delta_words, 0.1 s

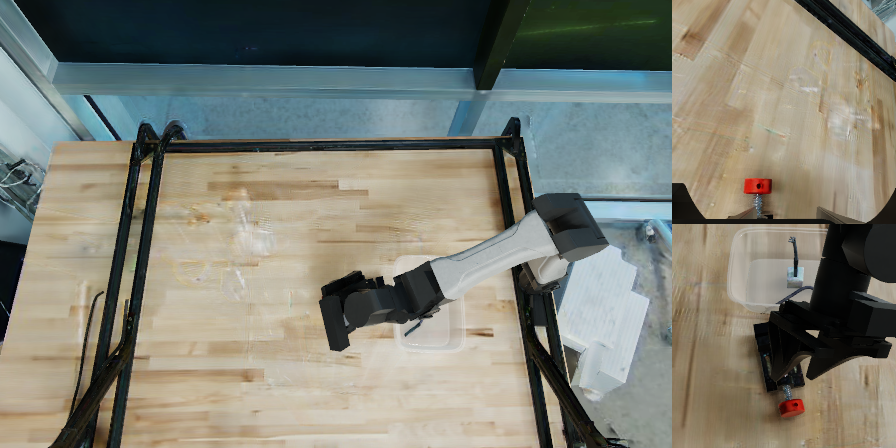R 5 975 267, -72 66 22, -22 -51 83, 51. Camera 1076, 0 92 40, 100 0 0

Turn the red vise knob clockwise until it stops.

R left 2 up 15 away 1 tipnear 1 tipleft 1 open 2
